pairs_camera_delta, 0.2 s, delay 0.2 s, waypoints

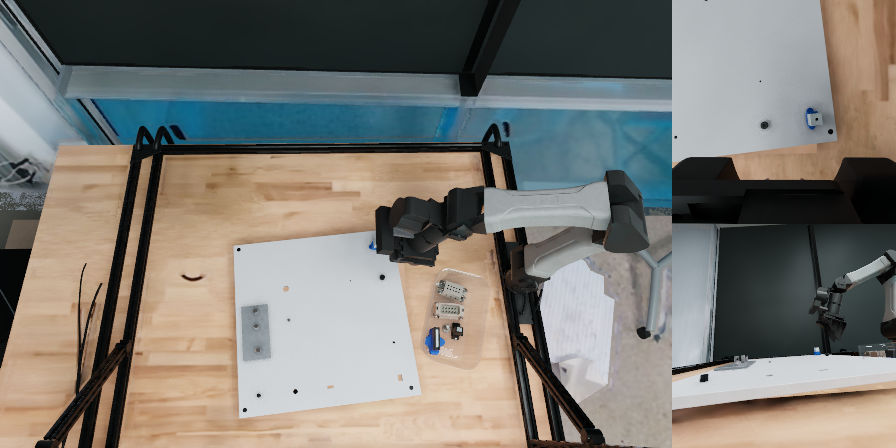R 174 69 1018, -36 35 86, 1 -92 38, 37. Camera 1057, 1 -40 -92

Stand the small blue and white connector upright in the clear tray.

position x=-39 y=-33 z=+3 rotation rx=-0.6 ry=-5.2 rz=-4.4 grip=-1
